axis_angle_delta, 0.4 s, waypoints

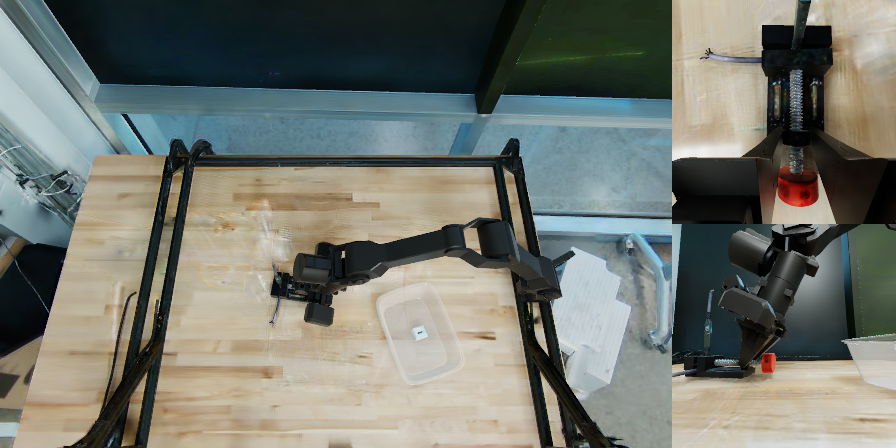R 533 8 30, 43 -5 -90, -12 -99 0, 20. Camera 476 303 1039, 0 -42 -91, -100 -1 0

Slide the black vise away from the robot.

position: 0.0 -0.1 -0.5; rotation: -0.07 -0.71 0.70 0.1; gripper: 0.0
